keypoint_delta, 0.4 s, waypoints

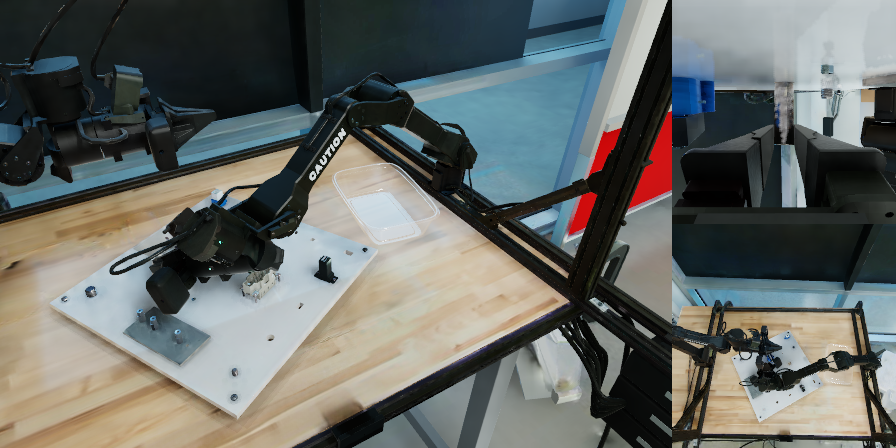R -281 518 596, -89 36 28, -31 -1 -95, 16. Camera 588, 0 59 81, 100 0 0

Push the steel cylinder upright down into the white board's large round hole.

R503507499496499486505499516
